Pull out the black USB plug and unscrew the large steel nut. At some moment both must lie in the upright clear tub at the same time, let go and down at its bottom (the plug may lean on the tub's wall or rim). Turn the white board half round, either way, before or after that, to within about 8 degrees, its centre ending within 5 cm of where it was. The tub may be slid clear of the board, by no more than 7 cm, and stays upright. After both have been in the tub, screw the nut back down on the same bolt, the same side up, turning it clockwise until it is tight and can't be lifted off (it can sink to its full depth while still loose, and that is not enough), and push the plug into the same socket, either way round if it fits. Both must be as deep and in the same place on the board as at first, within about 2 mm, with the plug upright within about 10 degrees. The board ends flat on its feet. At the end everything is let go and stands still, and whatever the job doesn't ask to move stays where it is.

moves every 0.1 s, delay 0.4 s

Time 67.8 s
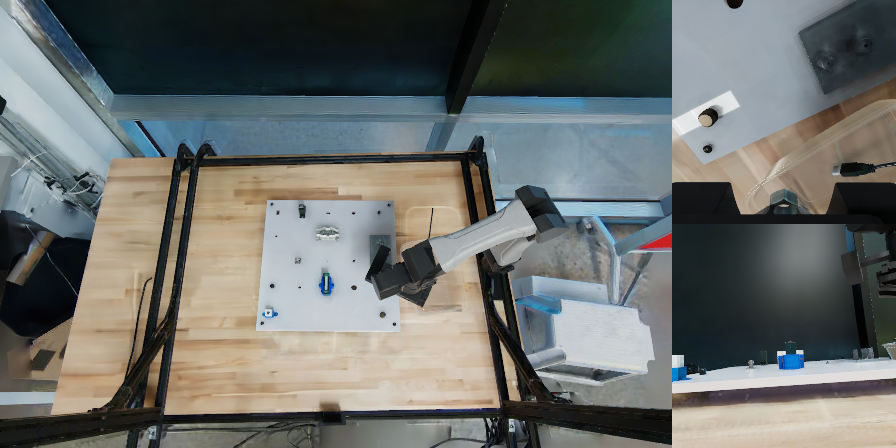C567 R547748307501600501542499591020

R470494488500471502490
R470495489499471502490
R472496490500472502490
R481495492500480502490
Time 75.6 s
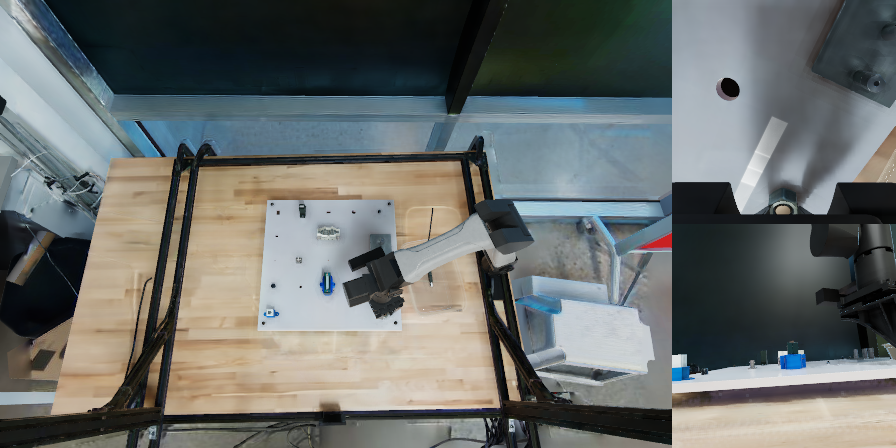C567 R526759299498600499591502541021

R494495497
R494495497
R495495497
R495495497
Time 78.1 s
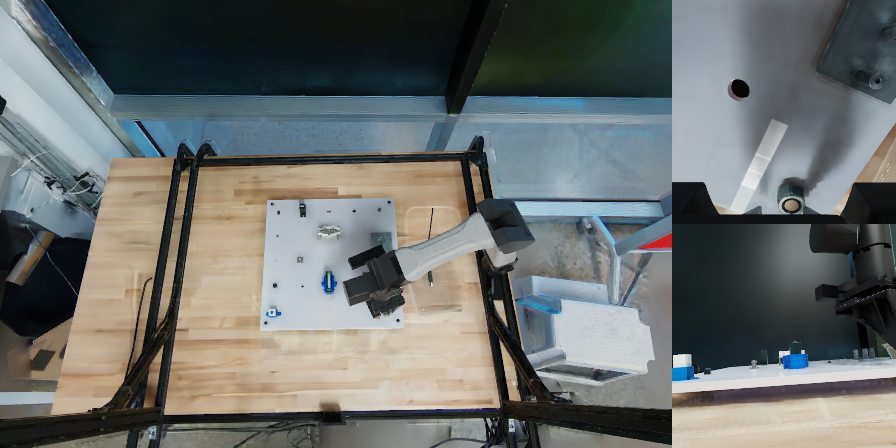C567 R526757300497600501591502541036

R513469514499508503500
R520482519499508503500
R530496523500508499500
R537505525500507496500
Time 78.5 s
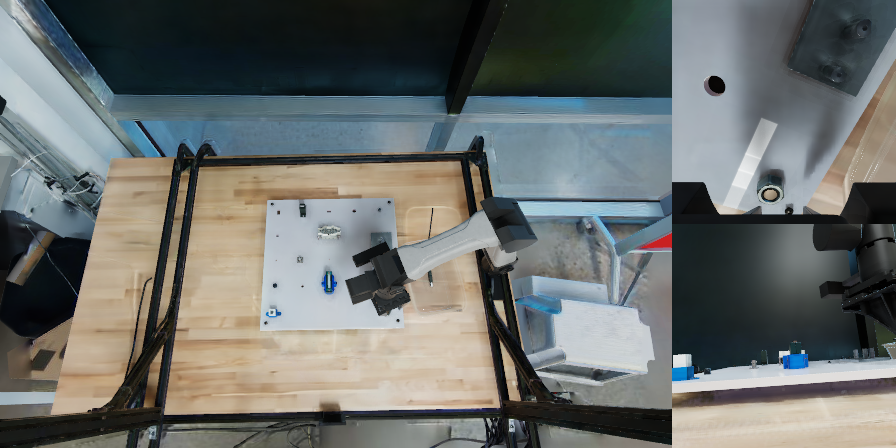C567 R531753302504600503592496540036

R538507526500507496500
R538506525500506497500
R537506524500506497500
R537507524500505497500
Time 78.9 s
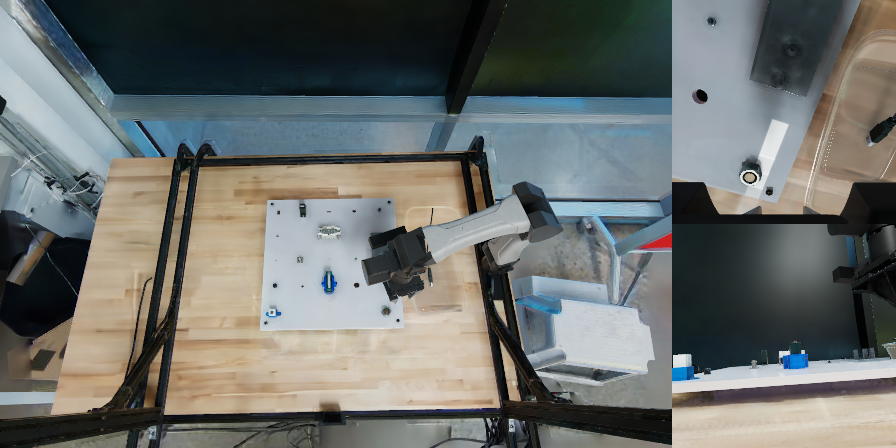C567 R535745307498600501594501533036

R535508522500504496500
R531513519500503496500
R526517515499502496500
R523519512499501496500
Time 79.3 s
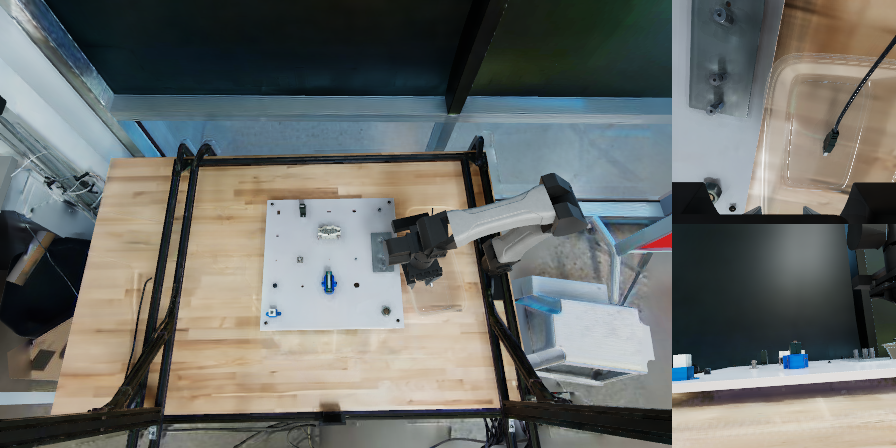C567 R548745318499600501598501522036

R514519506499500497500
R509518502499499497500
R507517500499499497500
R507516500499499496500
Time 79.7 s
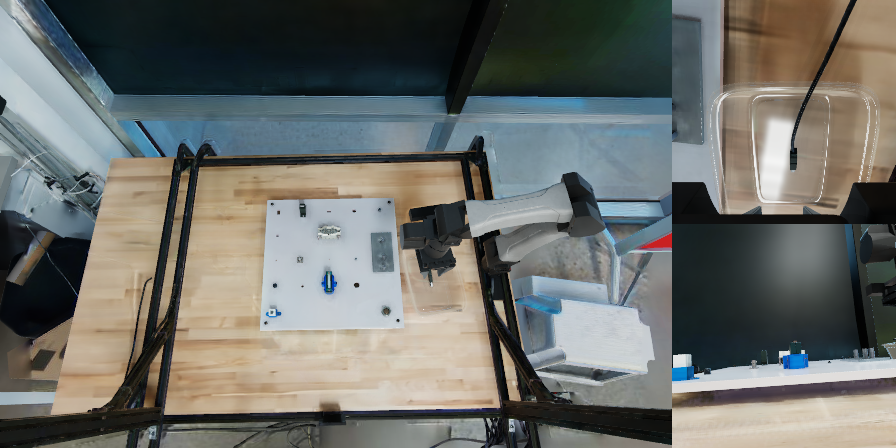C567 R557748325500600501599500515036

R507515500499499496500
R506514500499499496500
R507515500499499496500
R507514500499499496500
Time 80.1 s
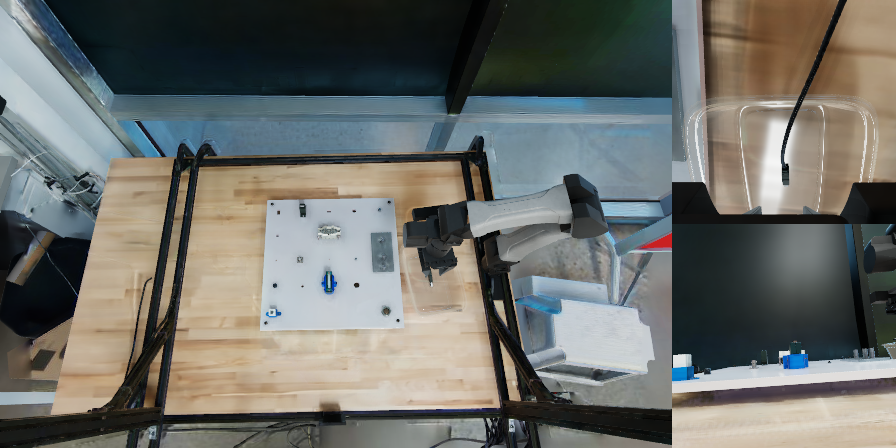C567 R558752326499600501599501514036

R508512499499499495500
R507509499499499495500
R506508499500499495500
R506508499500499495500
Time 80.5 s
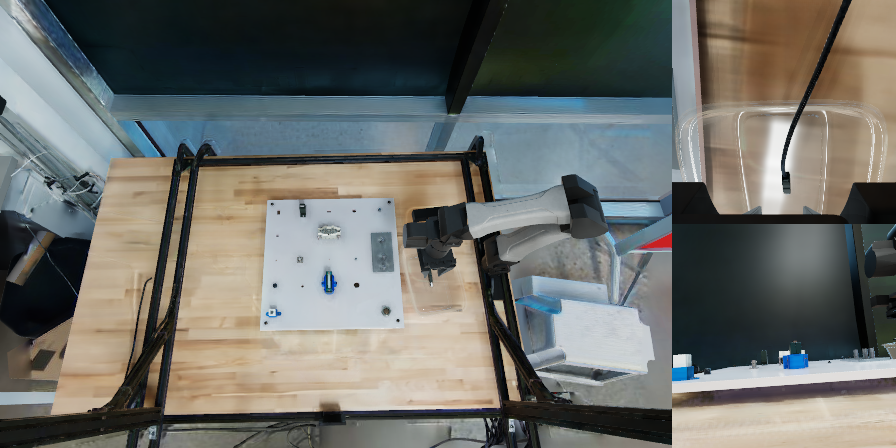C567 R558755326498600501599502513036

R506508499499499495500
R506508498499499495500
R505507498499499496500
R503504499
R502502499
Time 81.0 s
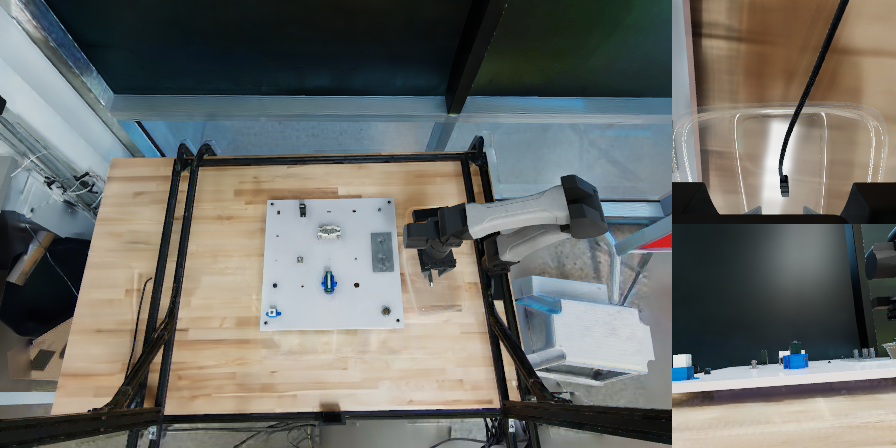C567 R558756326499600501599501513036

hold
hold
hold
hold
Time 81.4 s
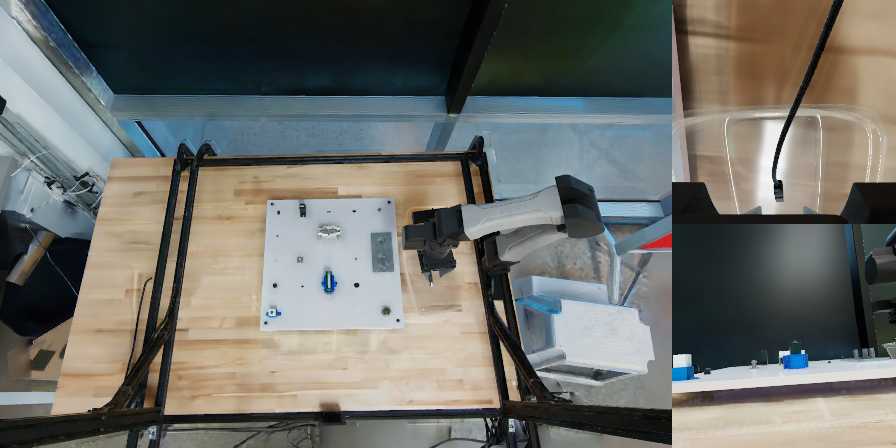C567 R560758326502600501599497513036

R498505499501498501500
R497509499502496501500
R499508500503497500500
R501508500502497500495
R501508501502498500495
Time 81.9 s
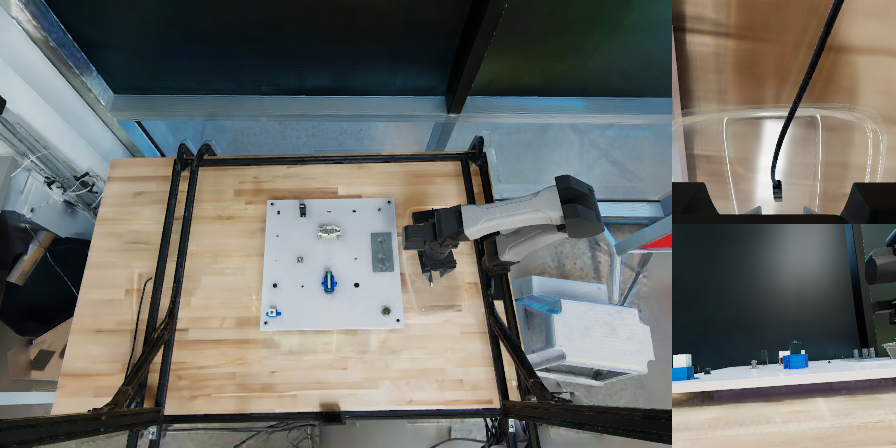C567 R560758326502600501599498514036

R501508501
R502508501
R501508502
R501509502
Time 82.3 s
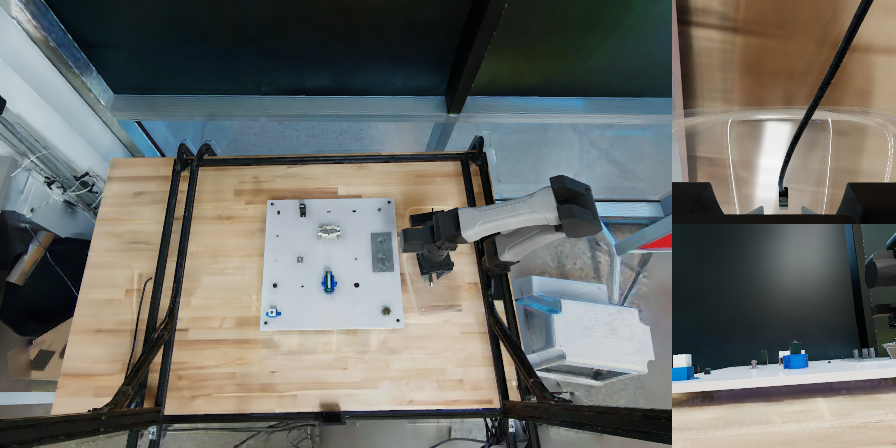C567 R559761325501600501599499516031

R501506502
R501503502
R500501502
R500500502
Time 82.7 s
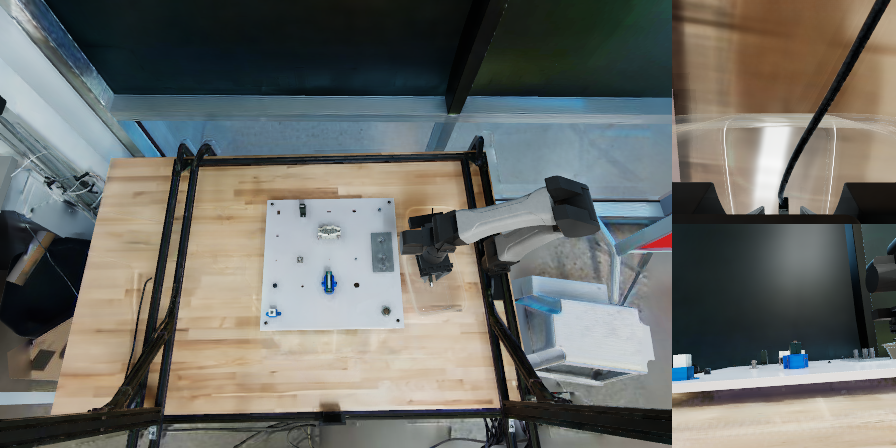C567 R559763325501600501599499516031

R500500502
R500500502
hold
R500500502502500500469
R500500501501500500469
R500500501501500500485
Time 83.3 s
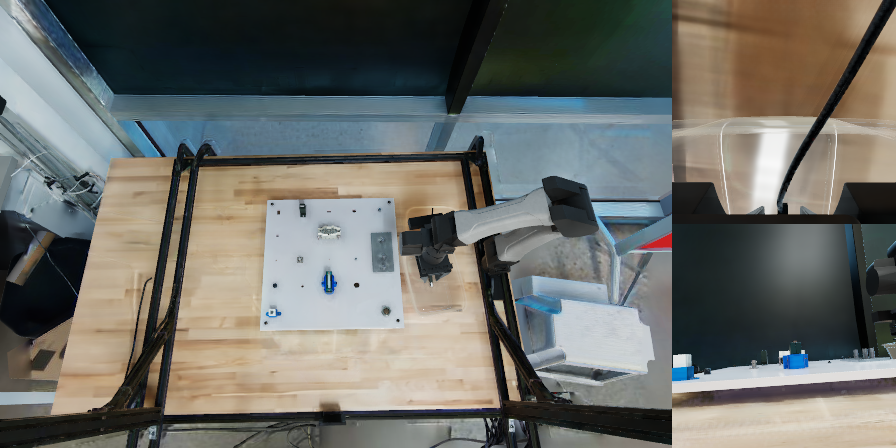C567 R559764325502600501599498517031

R500499500500500500495
R500500500500500500495
R500500500500501500495
hold
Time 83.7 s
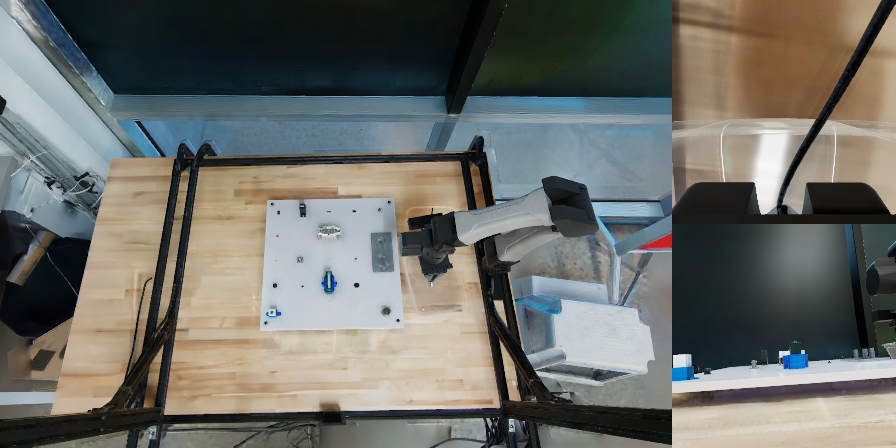C567 R559765326502600503598498517006

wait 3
R500481500502498502495
R501462501503495503495
R492447502504493508495
R480441503504492514495
R476450507505488514495
R474459511506486513495
R467469517508483513495
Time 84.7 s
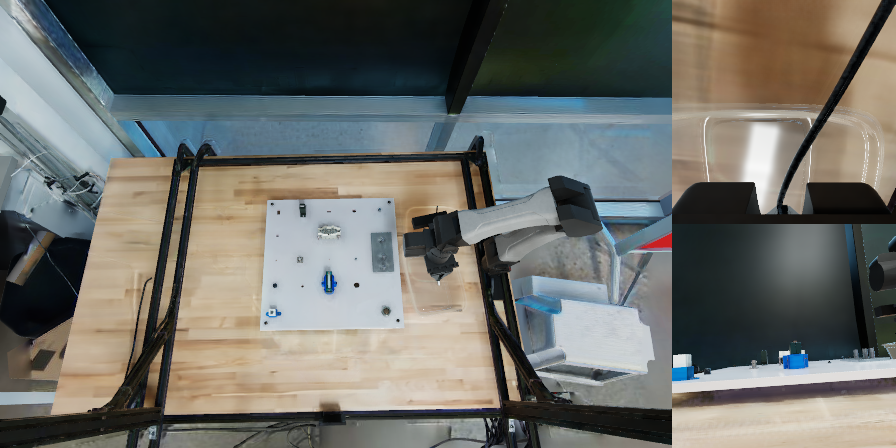C567 R563759326506600505598493520006

R464475521510481513495
R474485517508486508495
R472487519508486509495
R467487522509484510495
